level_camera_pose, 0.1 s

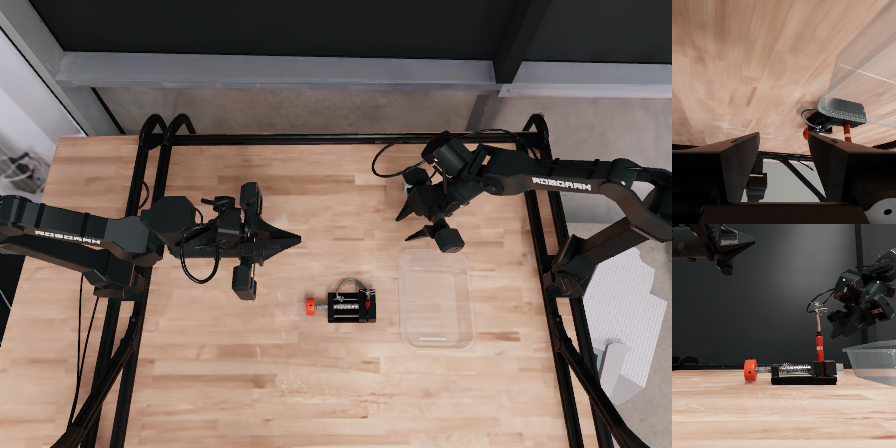R 142 912 403, -66 71 -25, 36 1 -93, 44. Camera 1012, 0 91 41, 100 0 0
R536728351434571475536501407044

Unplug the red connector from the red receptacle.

R533728343430564467543500410043
